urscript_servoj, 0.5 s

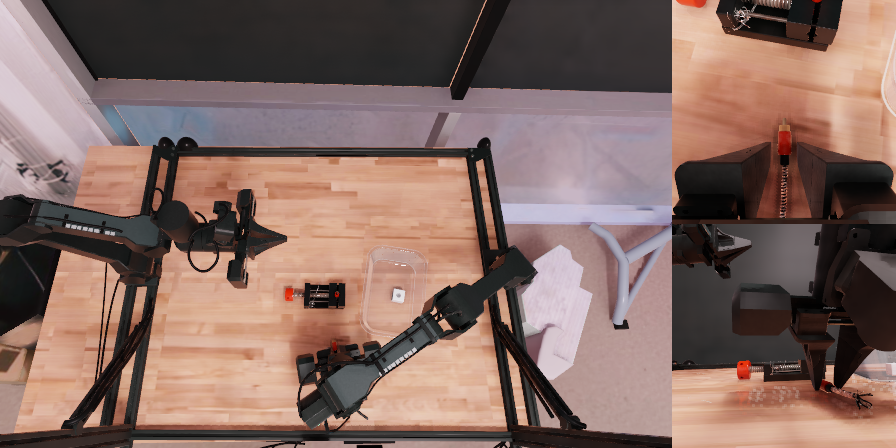R joints 33 151 130 -81 27 -65, 425 181 16, 10 -49 -87, -98 -19 0, 21. Camera 472 308 1046, -4 -40 -92, -100 1 5
servoj([0.5779, 2.6282, 2.2702, -1.4183, 0.4761, -1.1278])
rq_move(189)

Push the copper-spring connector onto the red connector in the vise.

servoj([0.5779, 2.6297, 2.2612, -1.4075, 0.4761, -1.1278])
rq_move(195)
